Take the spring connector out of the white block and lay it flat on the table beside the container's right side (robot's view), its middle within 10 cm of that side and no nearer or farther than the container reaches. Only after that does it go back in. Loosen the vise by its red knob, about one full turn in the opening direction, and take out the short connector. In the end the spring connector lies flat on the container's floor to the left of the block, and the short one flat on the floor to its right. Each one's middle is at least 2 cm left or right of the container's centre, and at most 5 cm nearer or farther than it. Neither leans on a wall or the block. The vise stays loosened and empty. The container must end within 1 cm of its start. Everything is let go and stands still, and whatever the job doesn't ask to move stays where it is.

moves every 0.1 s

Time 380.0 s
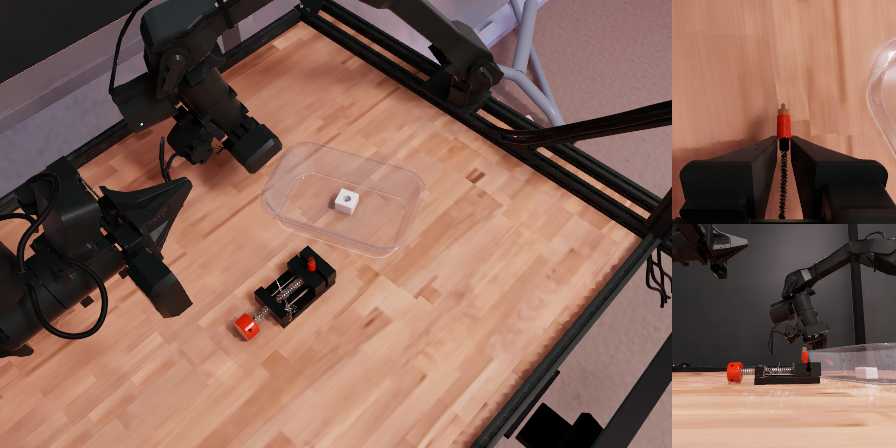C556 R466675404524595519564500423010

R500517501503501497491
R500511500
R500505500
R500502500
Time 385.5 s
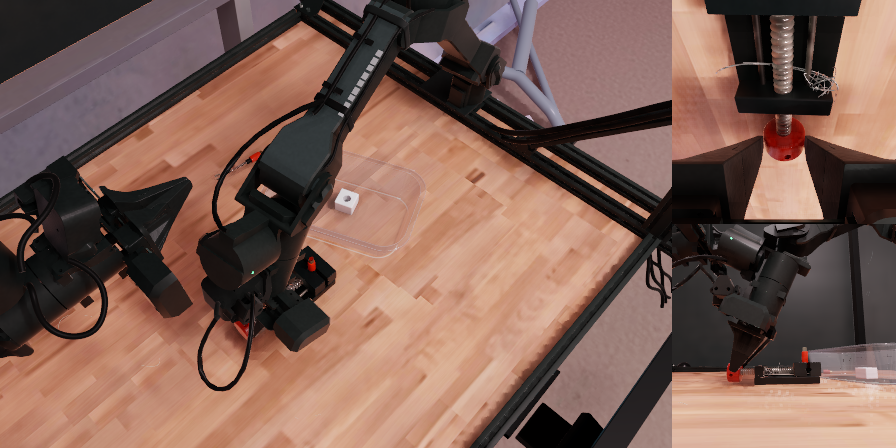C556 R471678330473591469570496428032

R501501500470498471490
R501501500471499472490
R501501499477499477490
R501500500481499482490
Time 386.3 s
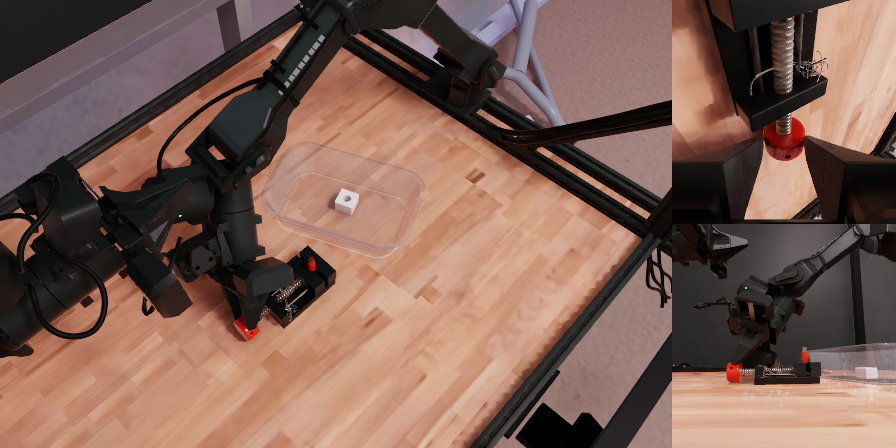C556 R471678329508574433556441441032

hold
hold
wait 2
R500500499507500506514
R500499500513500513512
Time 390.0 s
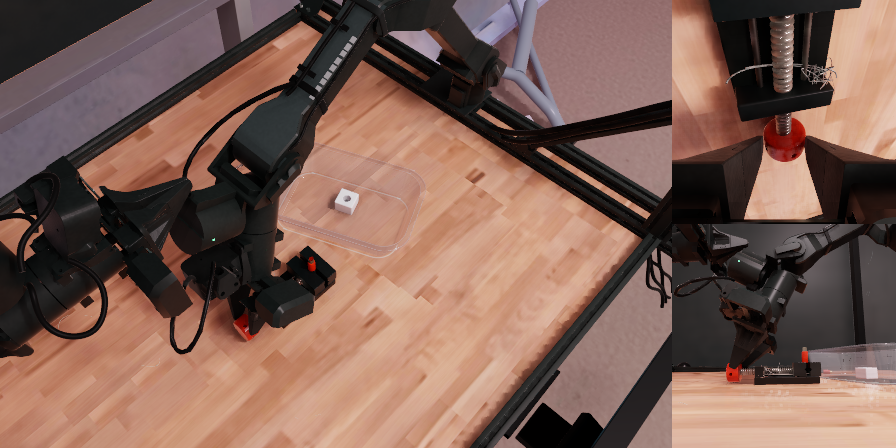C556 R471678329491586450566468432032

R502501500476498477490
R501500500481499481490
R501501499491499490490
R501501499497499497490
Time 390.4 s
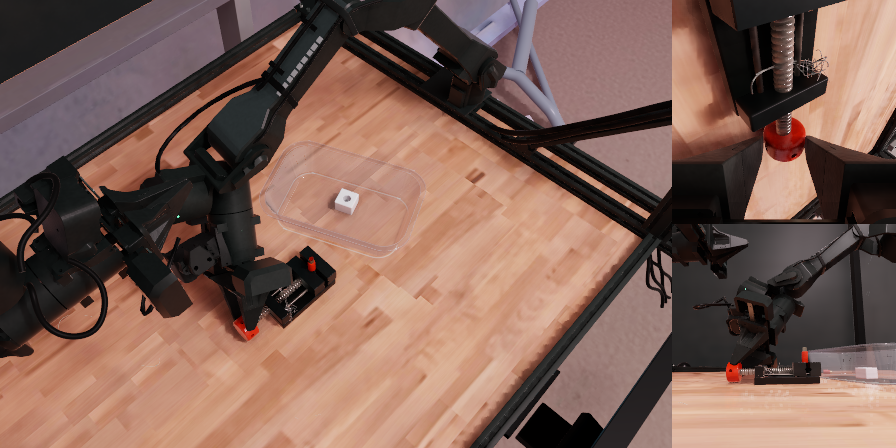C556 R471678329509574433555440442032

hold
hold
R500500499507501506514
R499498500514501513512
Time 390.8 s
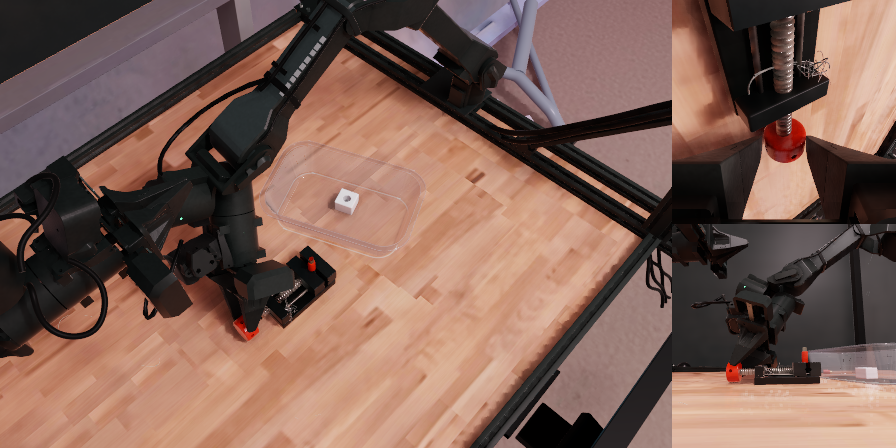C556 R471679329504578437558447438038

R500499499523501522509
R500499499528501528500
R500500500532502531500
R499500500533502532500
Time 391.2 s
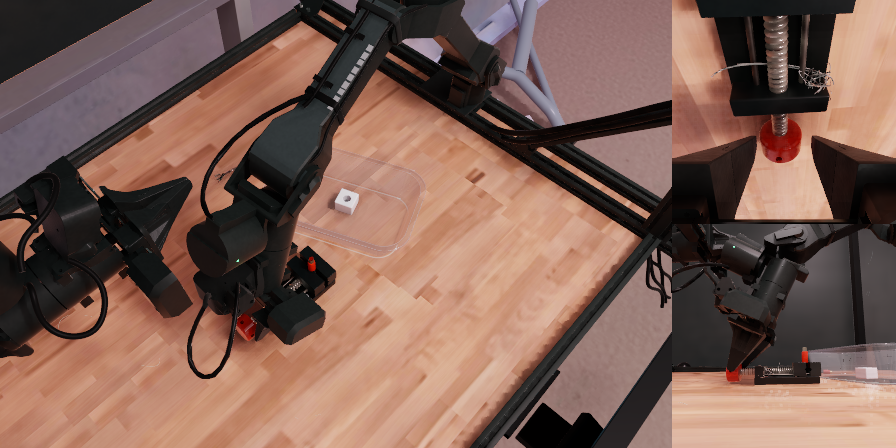C556 R471678329471591472570500428042

R499499501532502531500
R499499502531502530500
R499499501525502524500
R499500502520502519500
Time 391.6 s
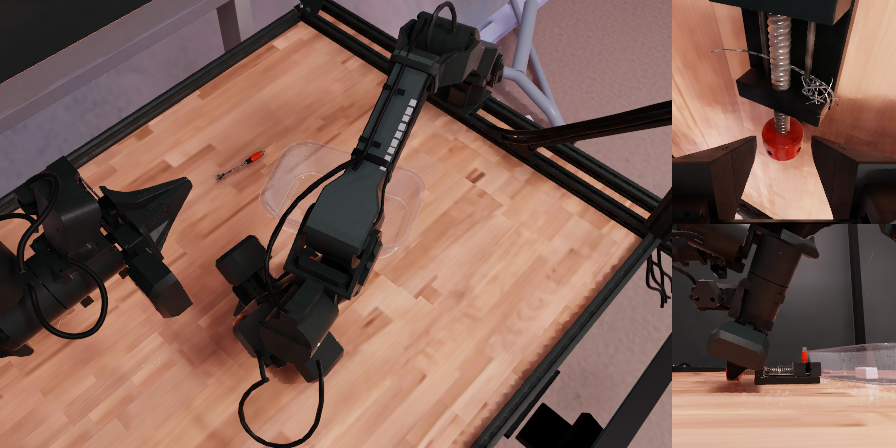C556 R471678329438578506559552439042

R499500502511501510500
R500500500504500504500
hold
hold
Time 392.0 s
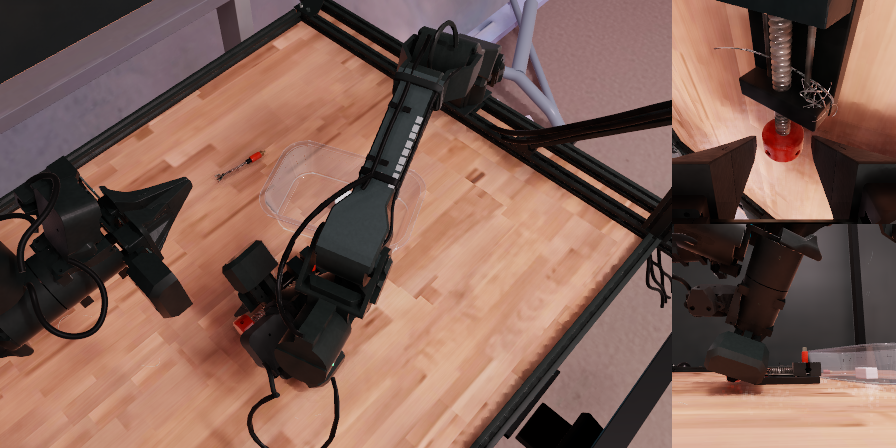C556 R471678330433573510556559442042

hold
R499500501499500499479
R498500501497500498479
R499501501490500490486
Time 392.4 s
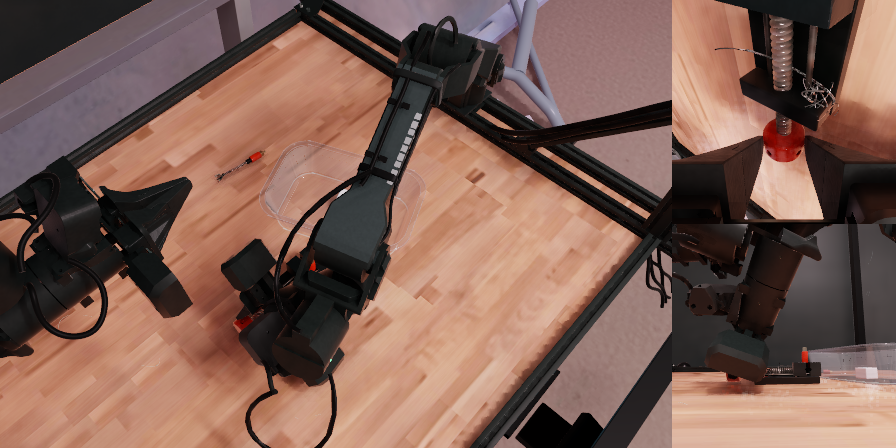C556 R471678330435576508558556440032

R500501500483499483490
R499500500475499477490
R501501499472498473490
R501501500470498471490
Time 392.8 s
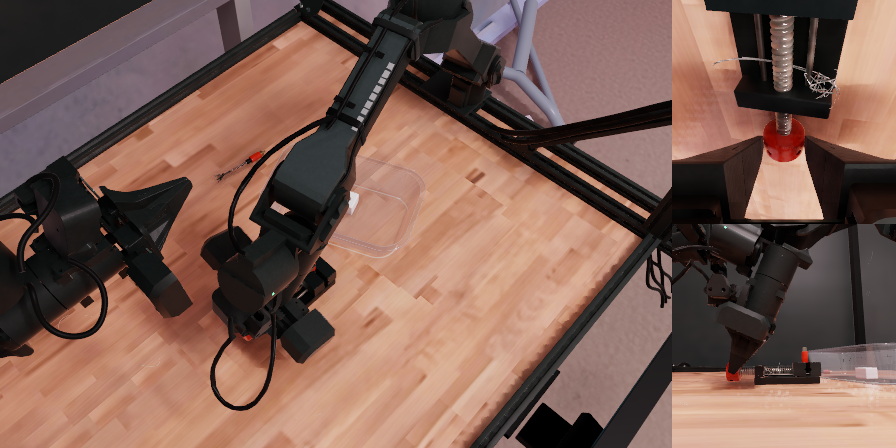C556 R471678330463591479569511429032

R500501500469498470490
R501501500470498471490
R501501500472498472490
R502501499477499477490
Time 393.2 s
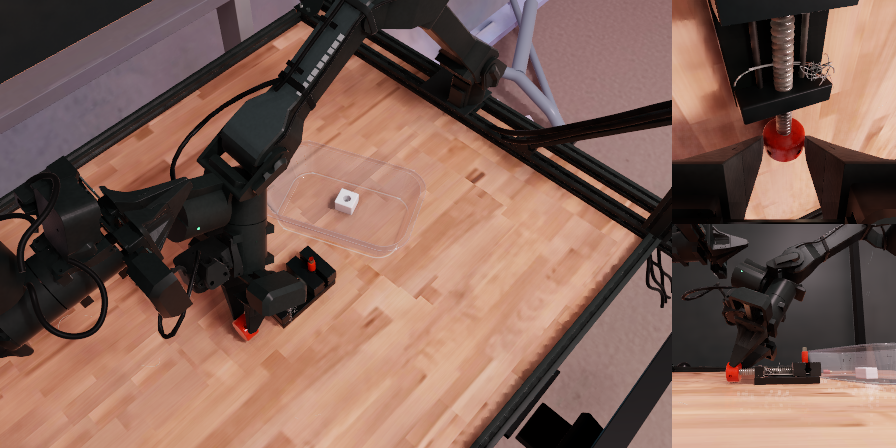C556 R471678329499582443562456435032

R501501500481499481490
R501501500490499490490
R501501500497499496490
R502501498
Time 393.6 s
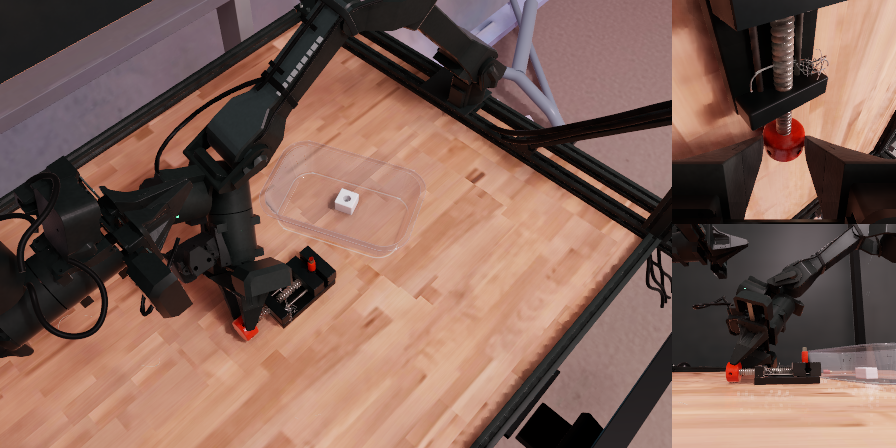C556 R471678329509574433555441442032

hold
hold
hold
R500500500507501507514
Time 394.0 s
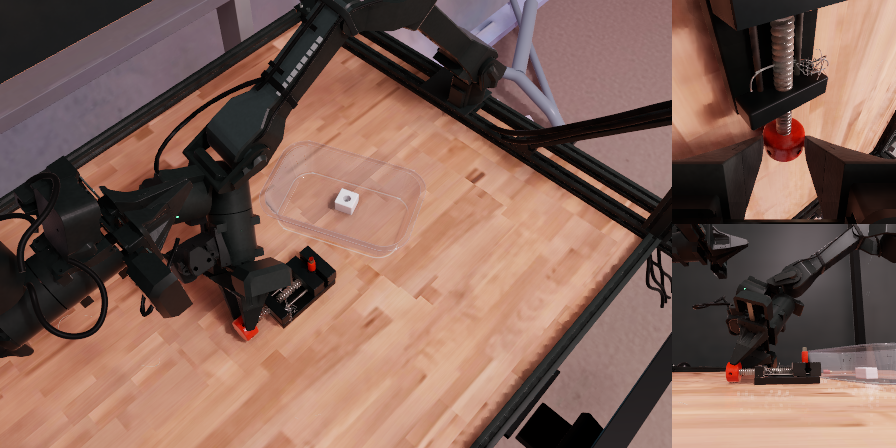C556 R471678329508575434556442441033

R499499500513501513512
R500499499522501522509
R500499499528501527500
R501501500533502531500
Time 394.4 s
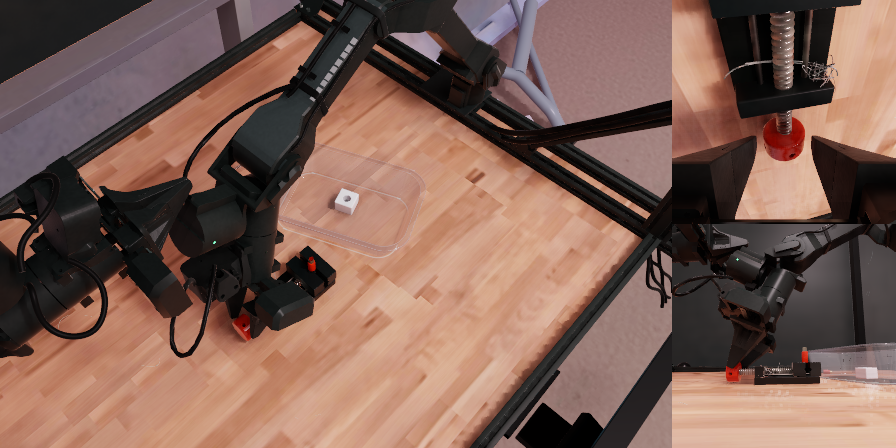C556 R471678329481590461568484429042

R501501501533502532500
R500500501532502531500
R500499501531502529500
R500499501525502524500
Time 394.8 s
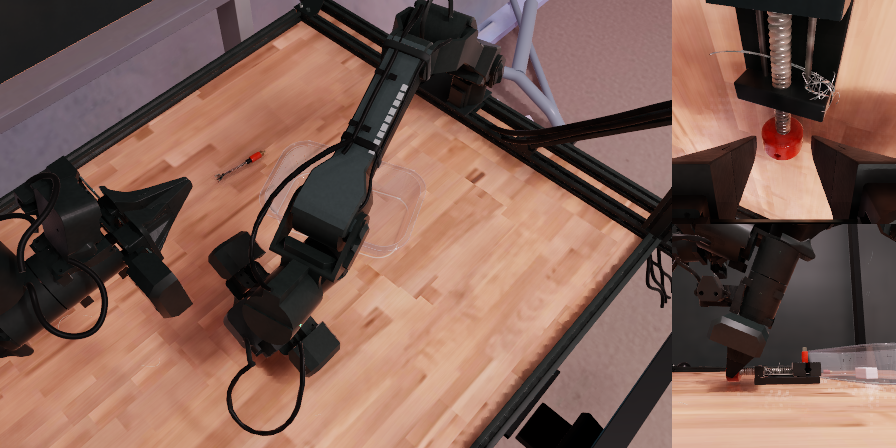C556 R471677329443582500563543435042

R500500501520501520500
R499500501511501511500
R500500501504500503500
R500500500
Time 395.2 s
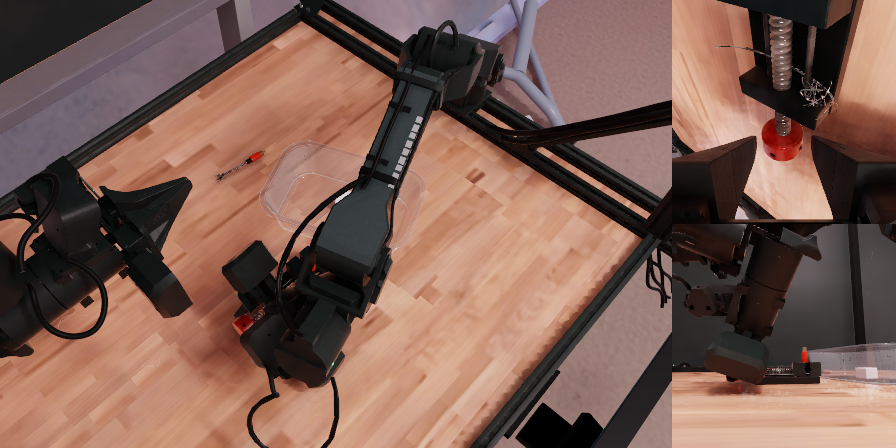C556 R471678330433574510556559442042

hold
hold
hold
hold
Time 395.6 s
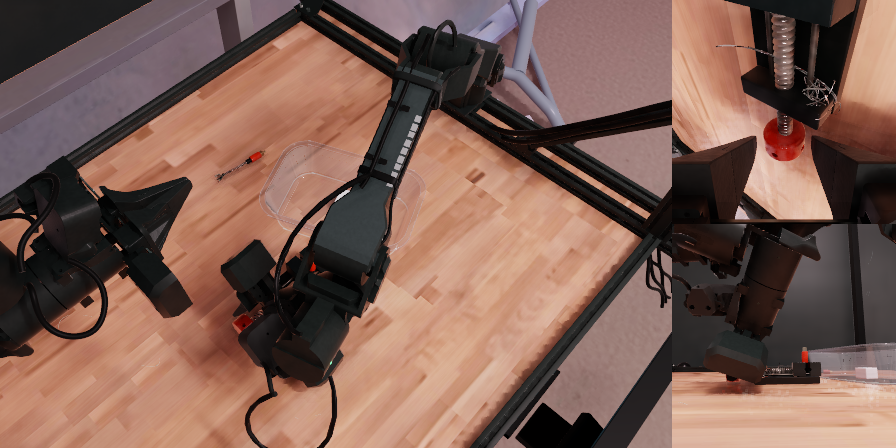C556 R470677330433574510556559442042

R500500500499500499479
R500502501498500498479
R500502501490500491487
R500501500483499484490
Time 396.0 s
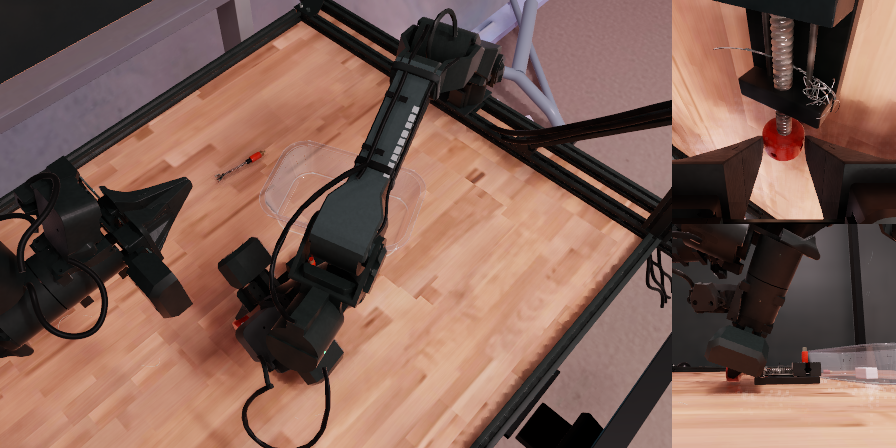C556 R471678329439579503561549437032

R499501500476499476490
R500501500472499472490
R500501500469498471490
R500502501469498470490
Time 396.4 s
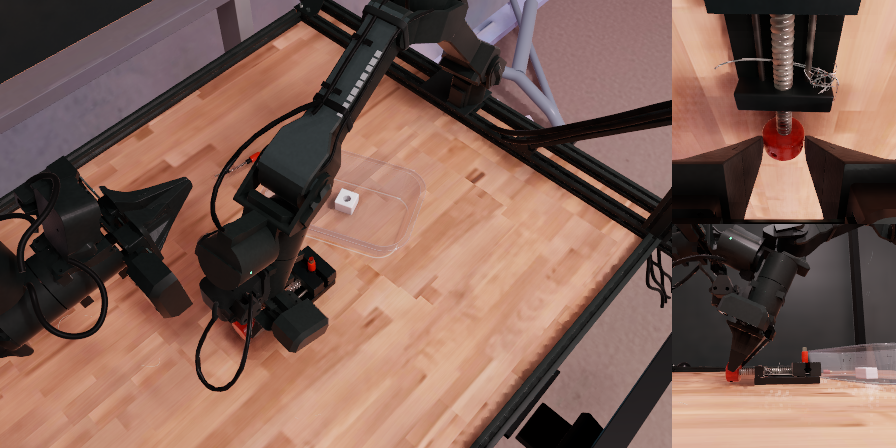C556 R471678329473591469569496428032

R502501500470498471490
R502501500472498472490
R502501500477498477490
R501501500481499481490
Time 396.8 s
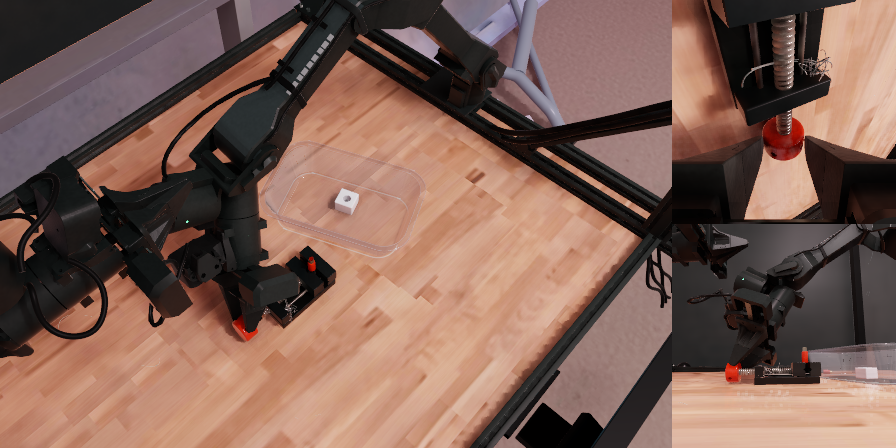C556 R471678329504578437559448438032

R502501499490499490490
R501501500497500496490
R502501499
hold
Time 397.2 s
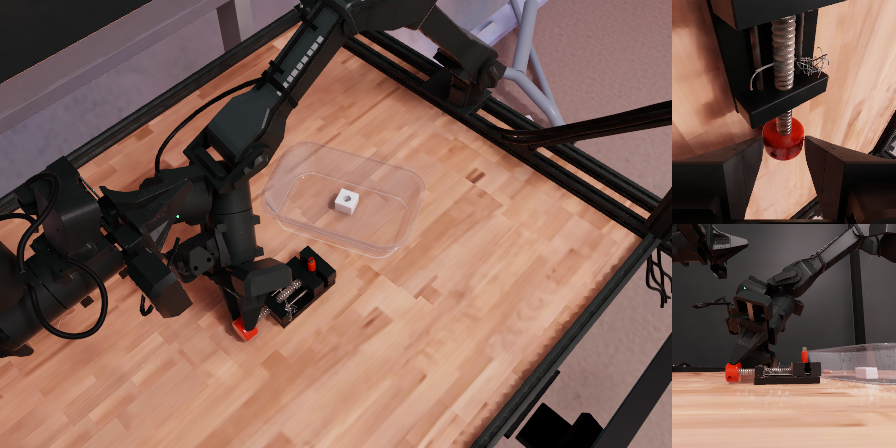C556 R471678329508574433556441442032

R500500499507500506514
R499499499513500513512
R500500499523501522509
R500500500528502528500
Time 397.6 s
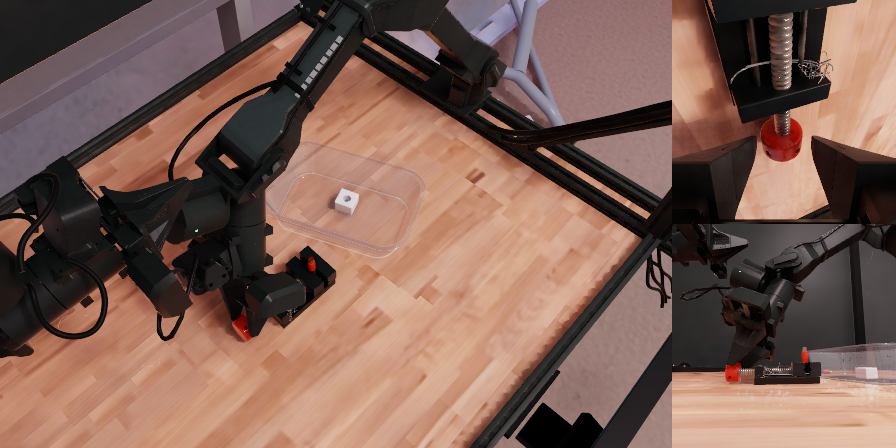C556 R471678329491587451566469432042

R500501501532502531500
R500501501533502532500
R499500502532503531500
R500499502531503529500
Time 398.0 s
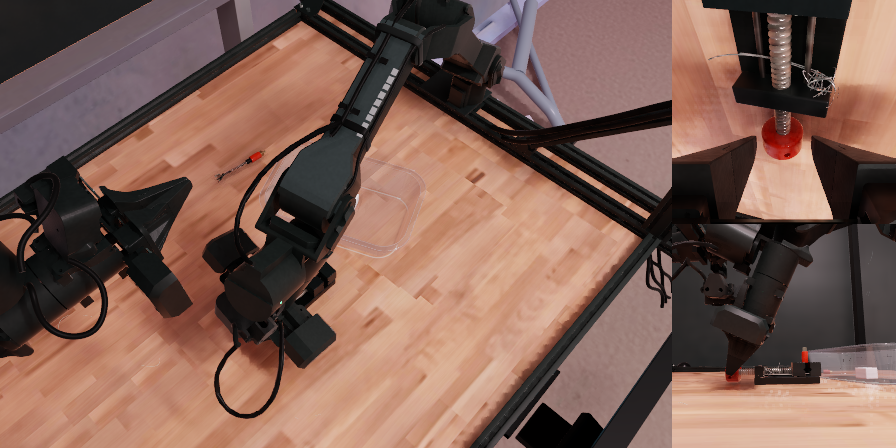C556 R471678329451587491566531431042

R500500501525502524500
R499501502521501519500
R499501501511501510500
R499500501504500503500
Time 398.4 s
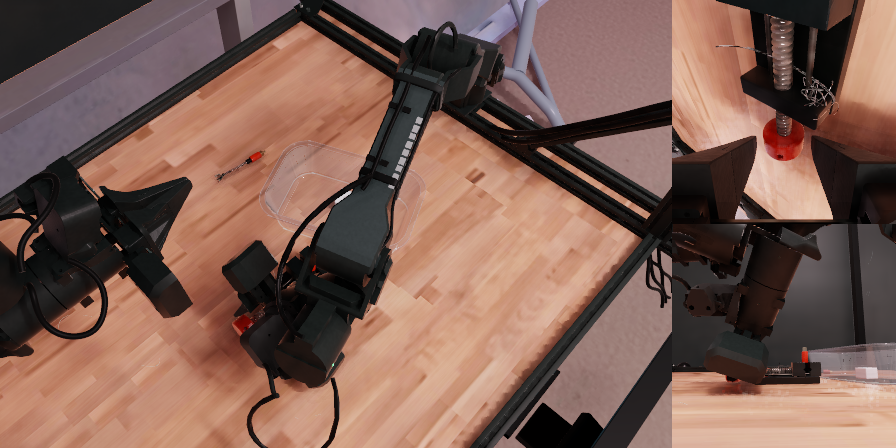C556 R471677329433574510556559442042

hold
hold
hold
hold
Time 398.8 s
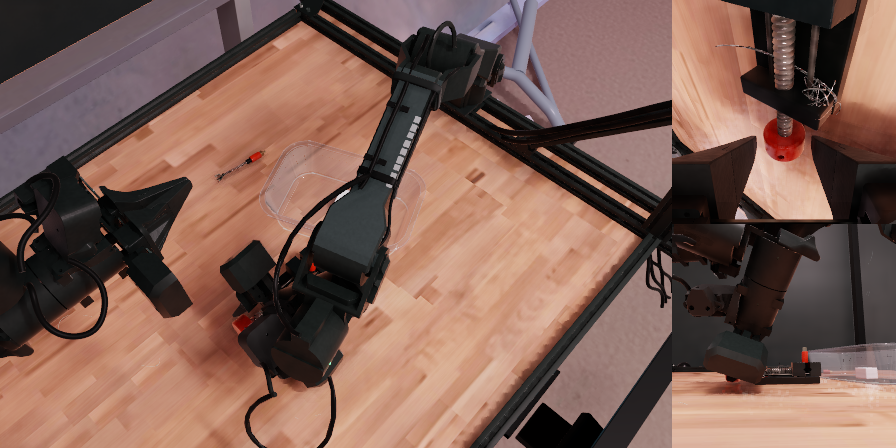C556 R470678330433574510556559442042

R500501500499500499479
R499501501497500498479
R500501500490500491487
R500500500483500484490
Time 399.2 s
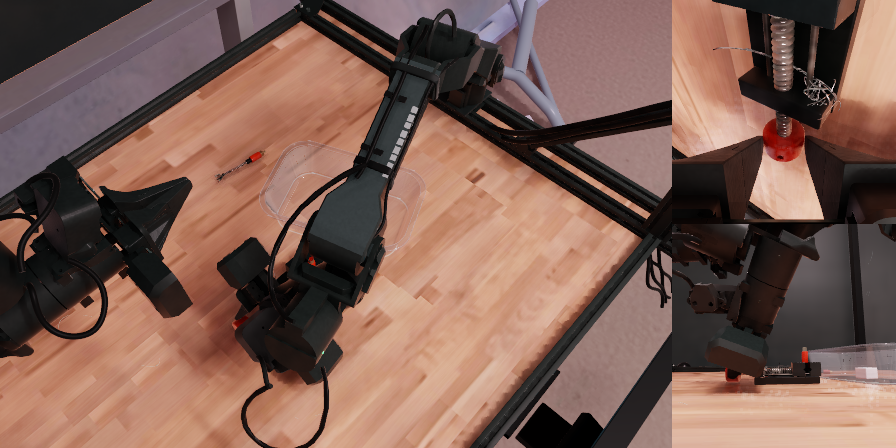C556 R470678329439580503561549438032

R500500499476499477490
R500501500472498473490
R500501500469498471490
R500500500469499470490
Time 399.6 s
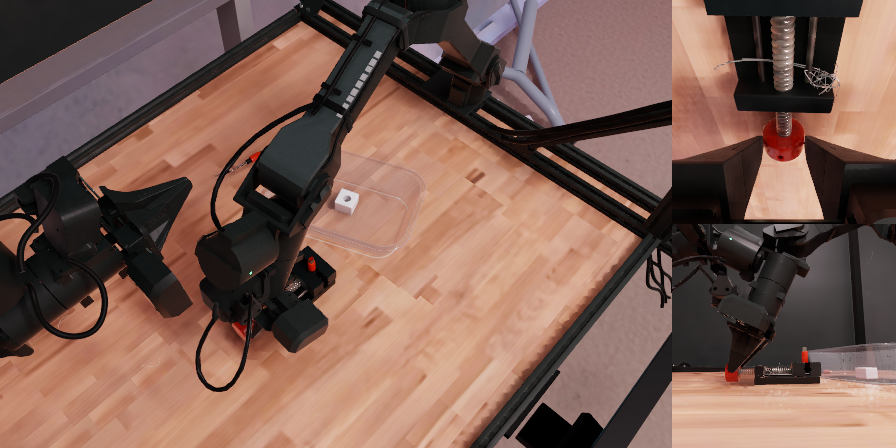C556 R471678329473591469570496428032

R501501500471498471490
R501501500471498472490
R501500500476499477490
R501500500481499481490
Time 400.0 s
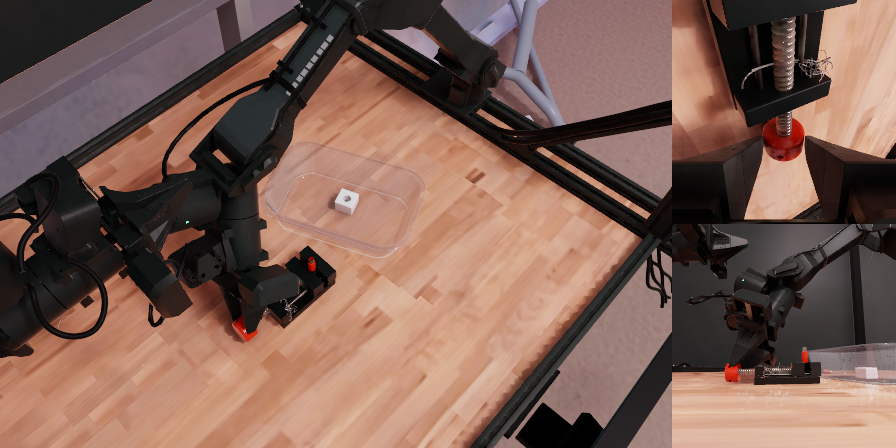C556 R471678329504578437559448439032

R501500499490499490490
R501501499497500497490
hold
hold
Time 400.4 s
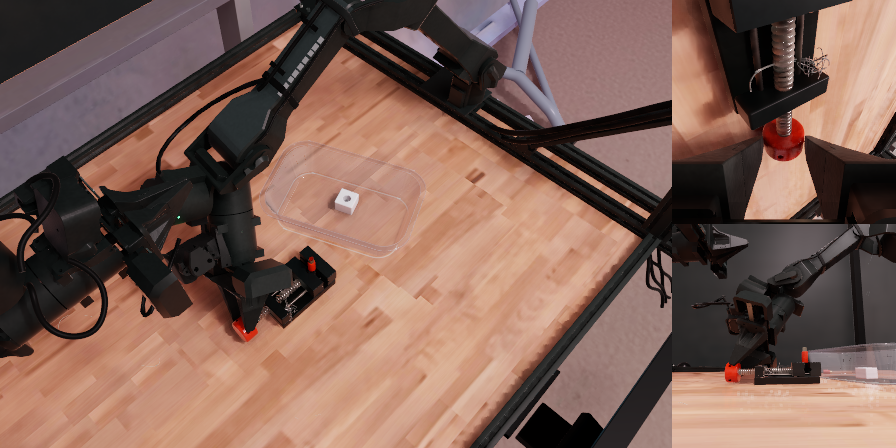C556 R471678329508574433556441441032

hold
hold
R500501500500500499514
R501501500500499499509
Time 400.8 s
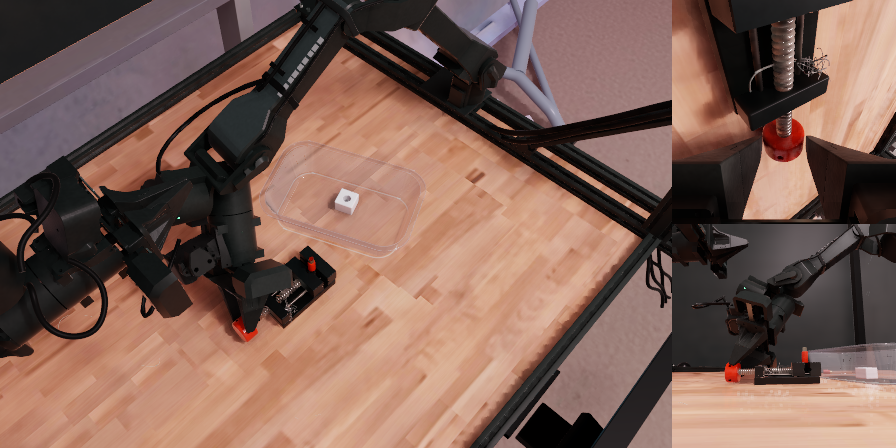C556 R471679329508574433556441442037

R498494504500501502506
R495486509500503505500
R504480516500499512500
R513478522500495518500
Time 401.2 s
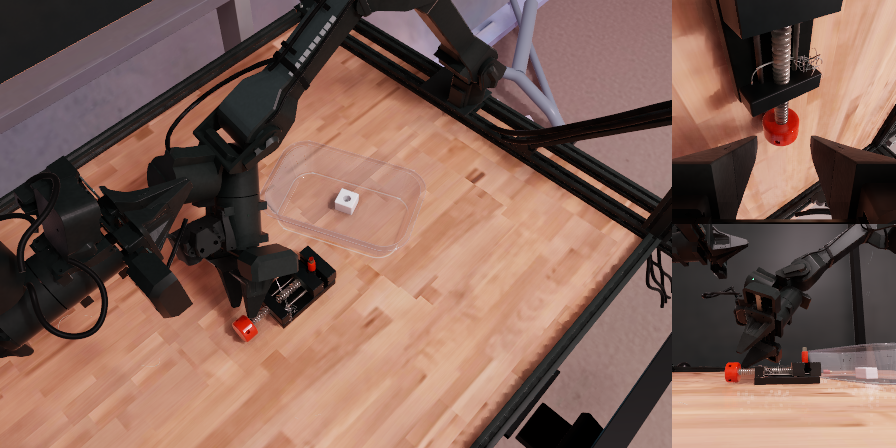C556 R472673333501574433562447442041

R523483524502489522500
R528487523504486523500
R530492523505484524500
R529494523505484524500
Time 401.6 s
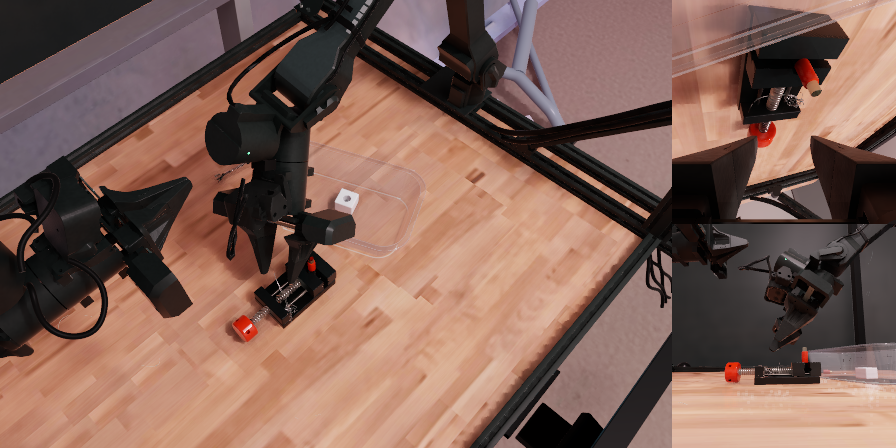C556 R483668343490576435586473456041

R526495521505486522500
R523495519505487520500
R517497514503491514500
R512498509502494510500
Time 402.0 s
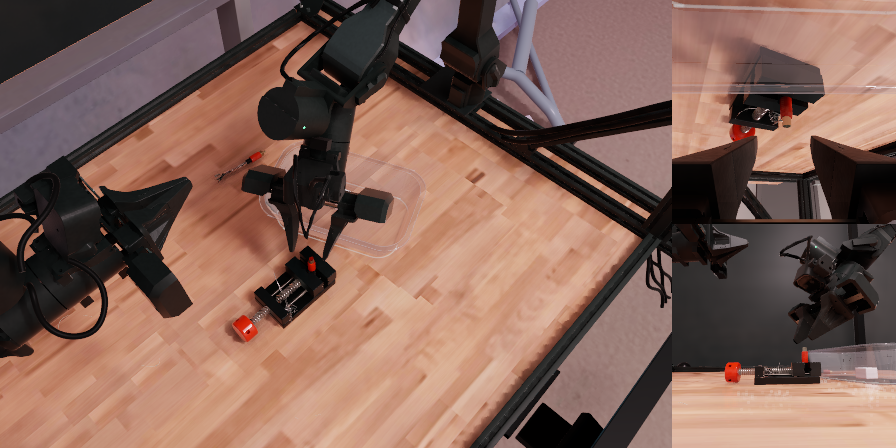C556 R491666349483576437596497471041

R505498504501497505500
hold
hold
hold
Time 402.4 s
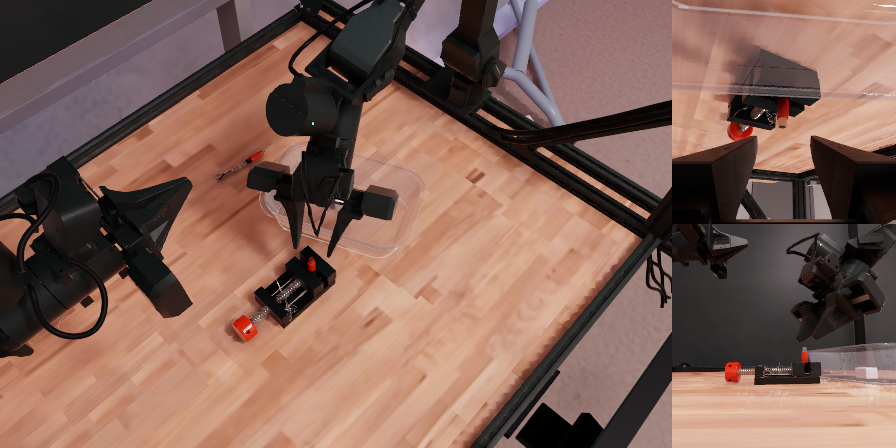C556 R491666350482576437596500473041

hold
R498505499500500500484
R498512497500500500484
R498514496500500500489
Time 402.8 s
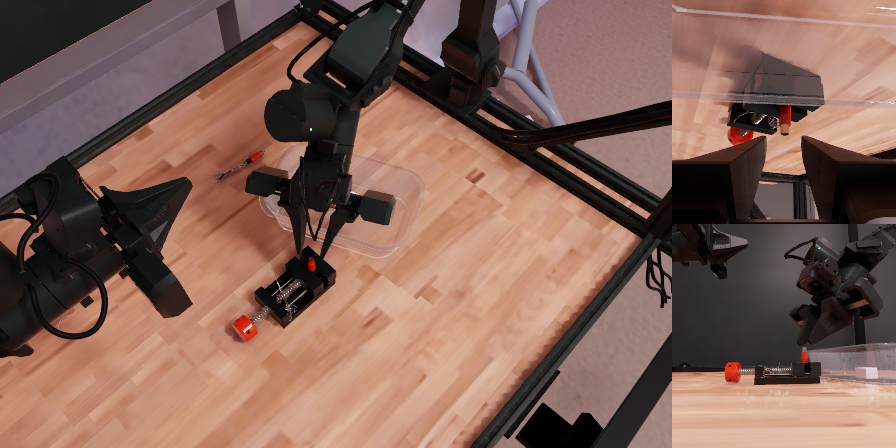C556 R491668349482576437596500473026

R499514497
R499510497
R499508498
R500504499
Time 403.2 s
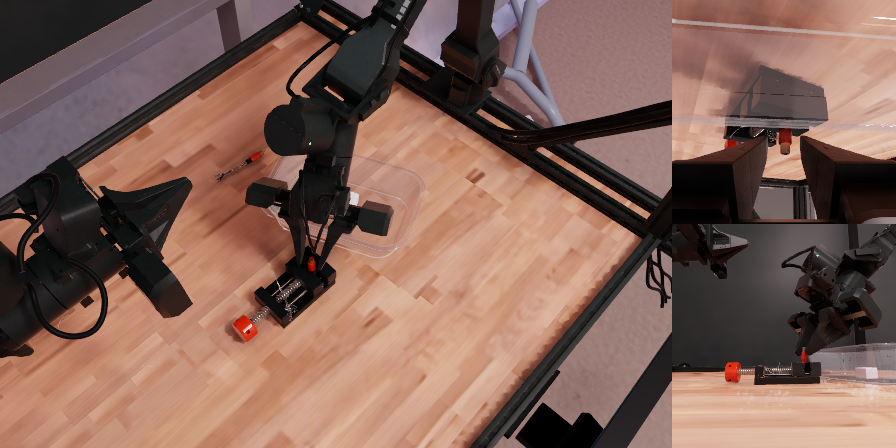C556 R490672348482576437596500473025

R501502500
hold
hold
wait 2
R500500500500500500476
